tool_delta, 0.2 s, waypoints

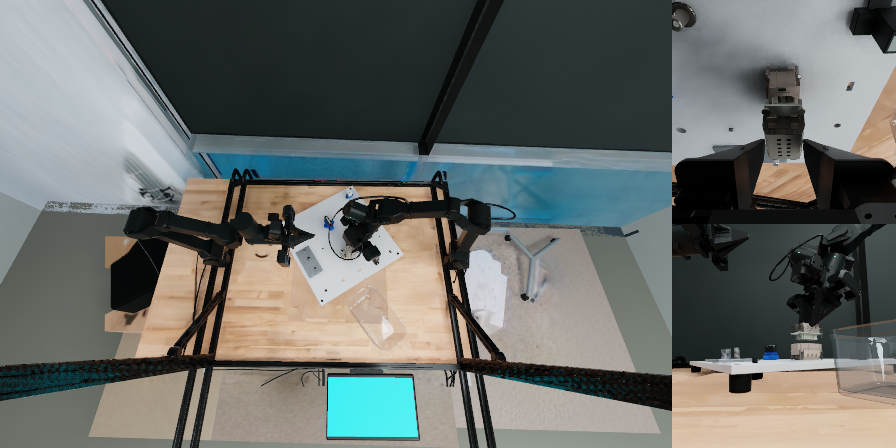R 57 928 336, -43 86 -26, 50 -1 -86, 32. Camera 1038, 0 91 42, 100 0 0

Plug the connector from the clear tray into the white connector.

R504500507502501500468
